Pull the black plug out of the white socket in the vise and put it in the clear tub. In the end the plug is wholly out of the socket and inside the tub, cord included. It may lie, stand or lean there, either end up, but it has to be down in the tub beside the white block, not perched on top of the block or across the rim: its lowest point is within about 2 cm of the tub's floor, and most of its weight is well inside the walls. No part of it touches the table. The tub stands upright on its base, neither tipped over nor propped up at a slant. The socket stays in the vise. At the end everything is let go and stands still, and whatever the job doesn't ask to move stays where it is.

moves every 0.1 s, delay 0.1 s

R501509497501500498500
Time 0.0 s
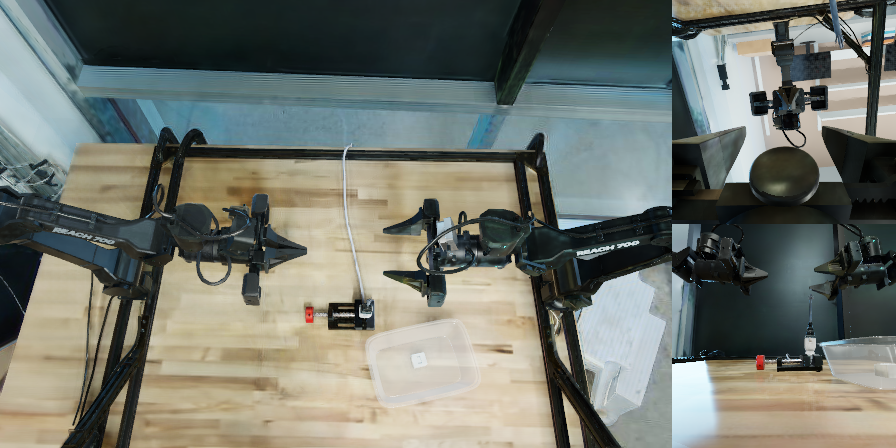C563 R521693331401510504495486401080

R502519493502499496500
R503530489503499494490
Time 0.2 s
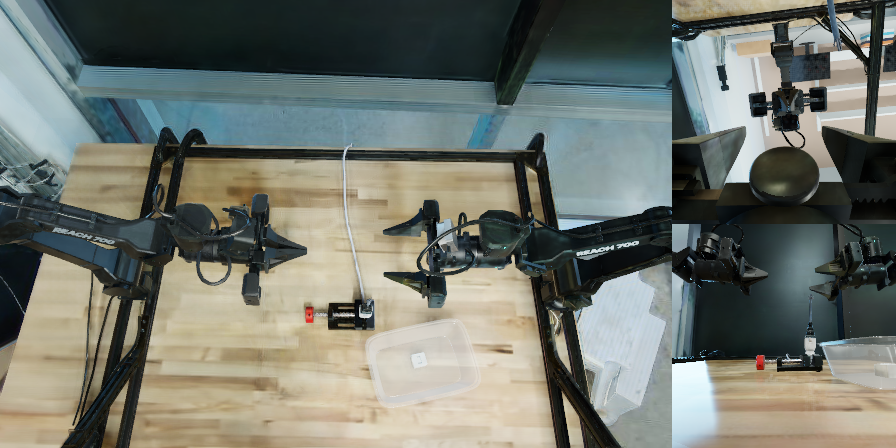C563 R521695331401512503495487401080

R504534488503499494490
R504534488503499494494
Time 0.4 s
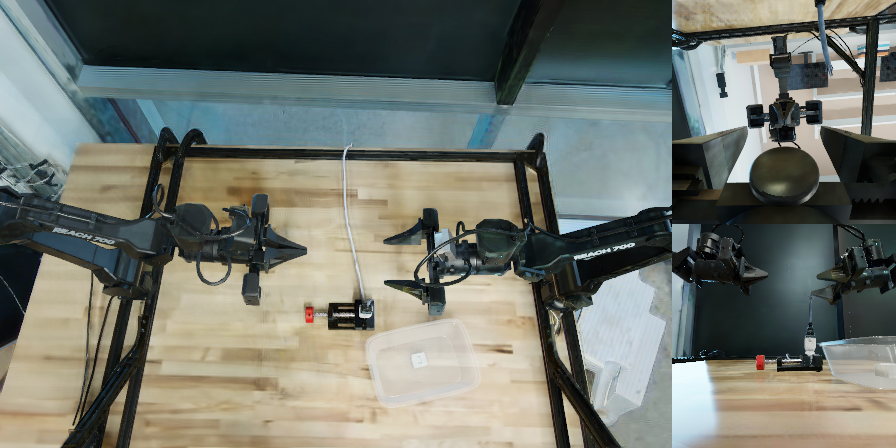C563 R522702328401517503496490401072

R503534488503499493492
R503535488503499493493
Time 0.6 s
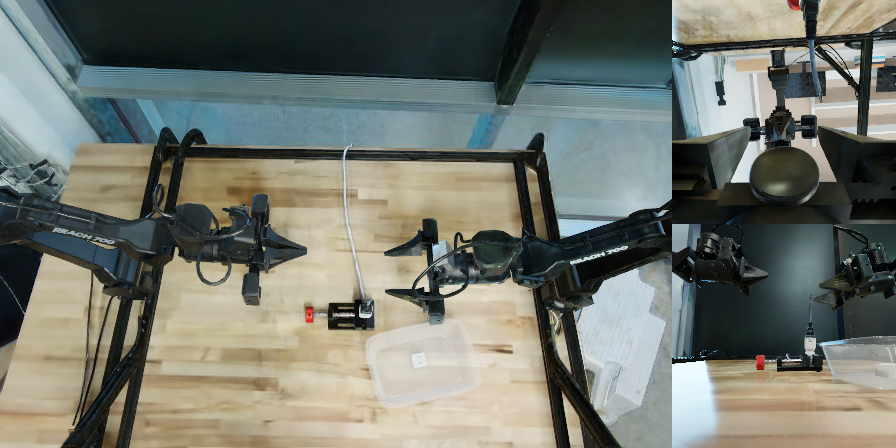C563 R523709325402521502496492400069

R504534487503499494500
R502531488502500496494
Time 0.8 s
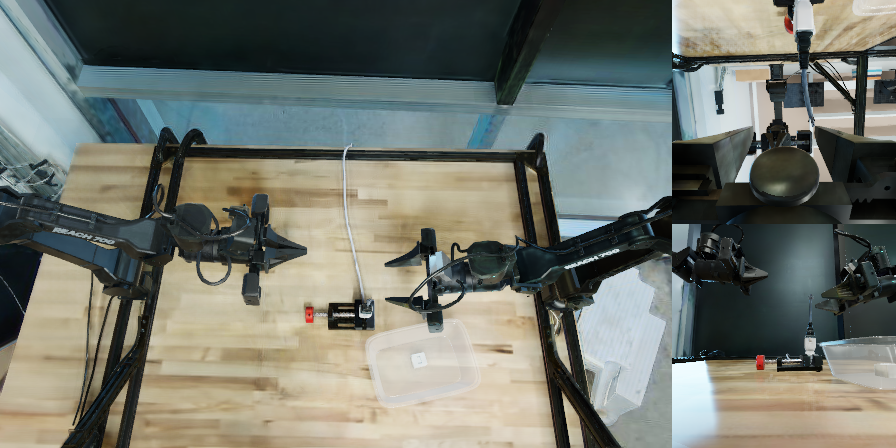C563 R523714323403525502496494400065

R500528490502500497494
R499523492
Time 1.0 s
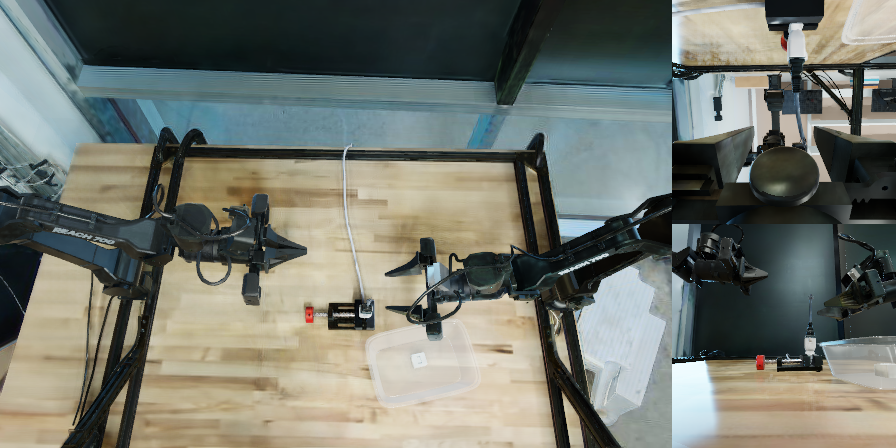C563 R524721321404528502496496400060

R499519494
R499515495
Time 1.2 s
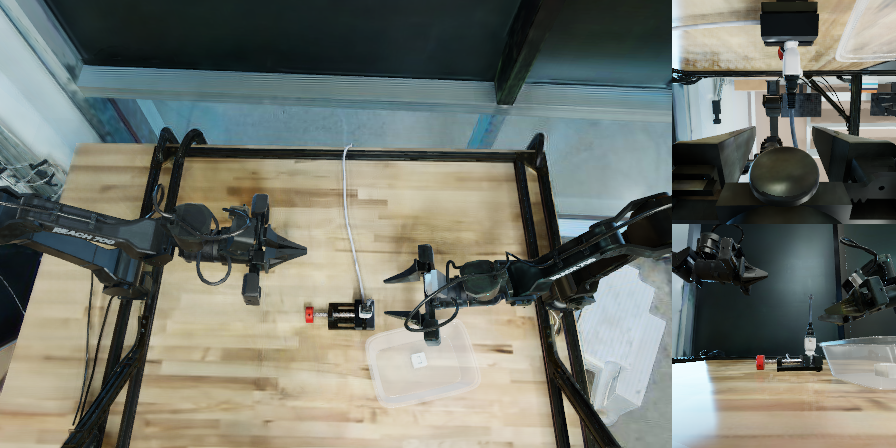C563 R524725319404528502497497400059

R500509497
R500507497500500499500
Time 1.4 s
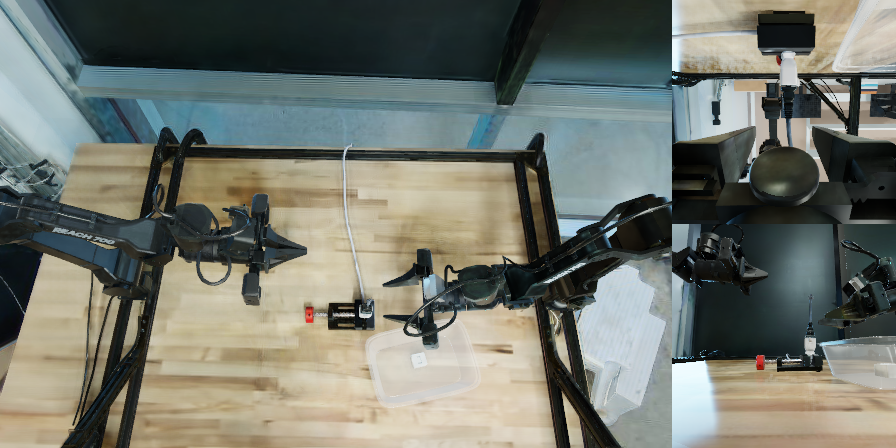C563 R523727319404528502497497400059

R499507498
R499507497
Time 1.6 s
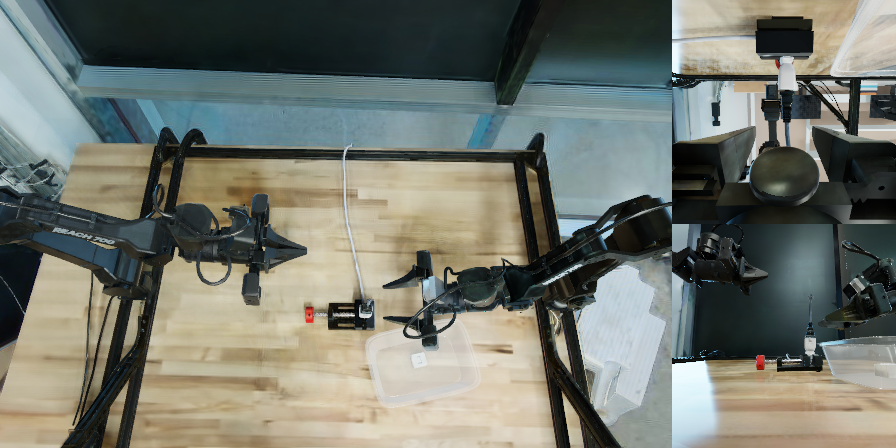C563 R523729318404529502497497400059

R499506498
R499506498
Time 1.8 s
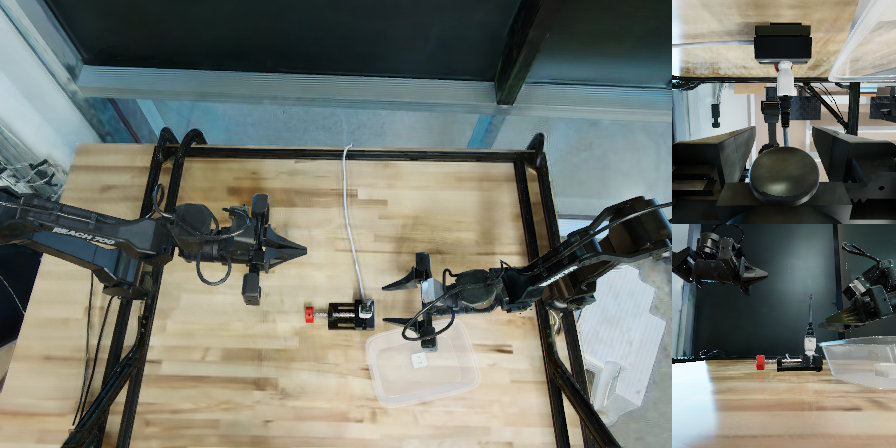C563 R523730318404529502497497400059

R500506498
R500506498
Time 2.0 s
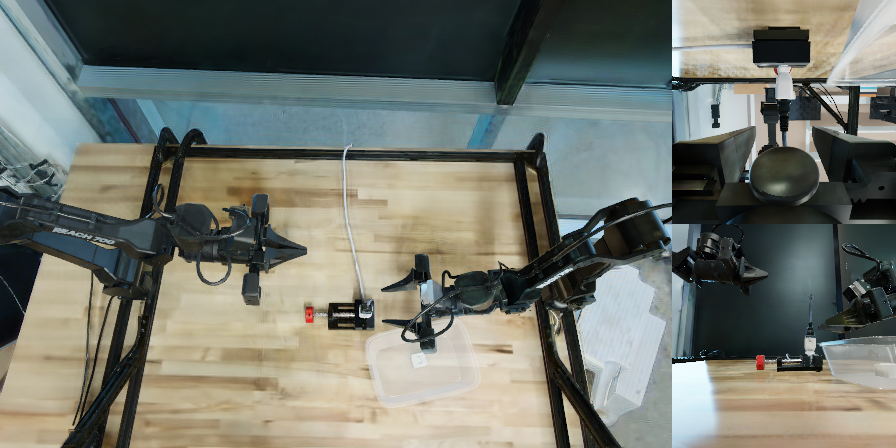C563 R523731318404529502497497400059

R500505499
hold
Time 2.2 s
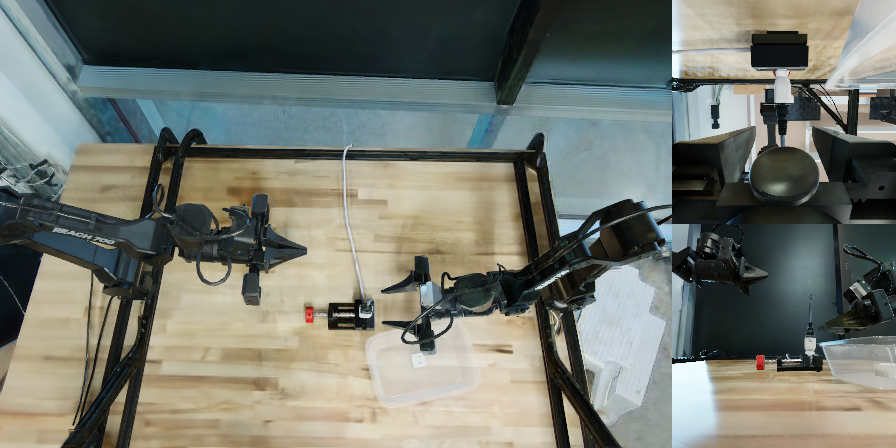C563 R523732317404529502497497400059

hold
hold
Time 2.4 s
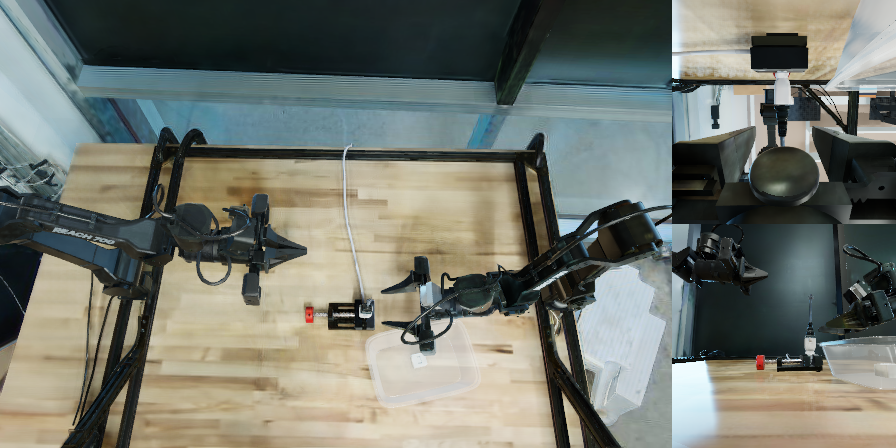C563 R523732317404529502497497400059

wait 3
R492502500500500500487
R483505501500500500487
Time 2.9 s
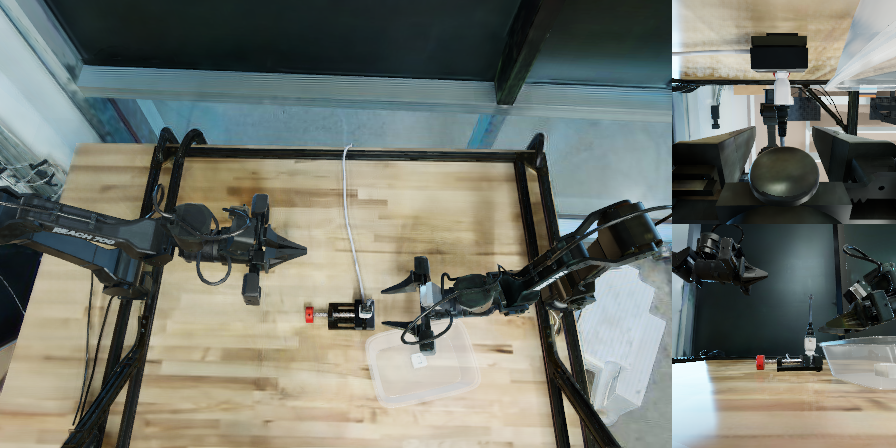C563 R522733317404529503496497400055

R478505501500500500480
R478505500500500500486
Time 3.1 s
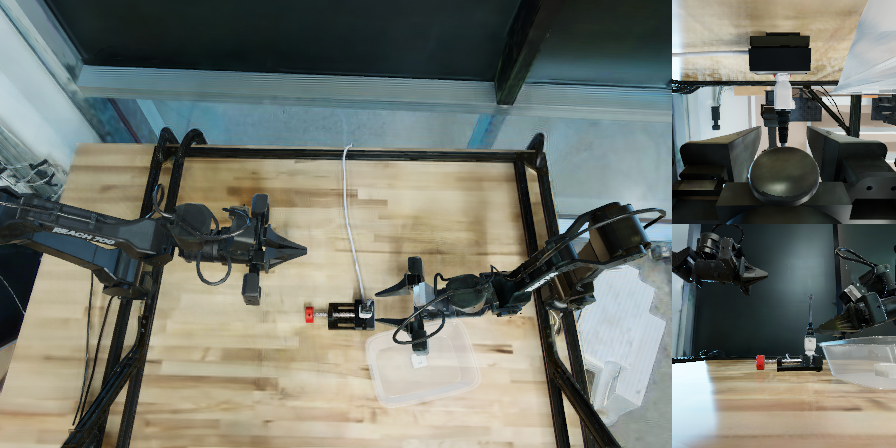C563 R518734318404529503496497400043

R484503500500500500486
R491502500500500500492
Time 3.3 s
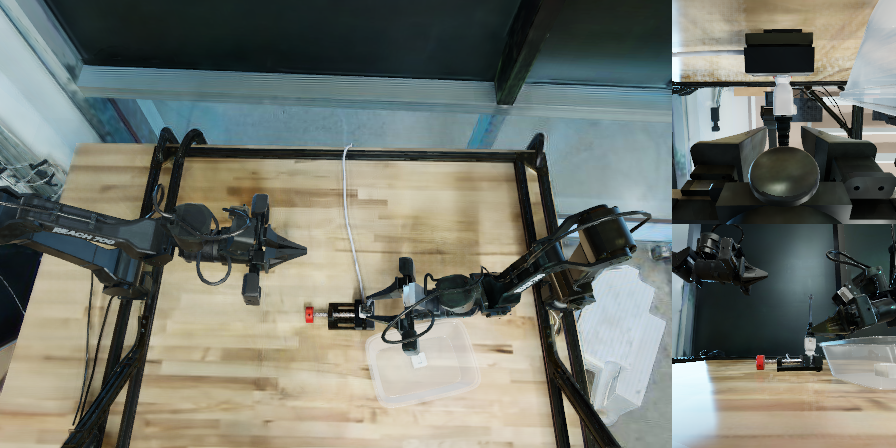C563 R515734318404529503496496400034

R496501500501500500468
R499501500501500500471
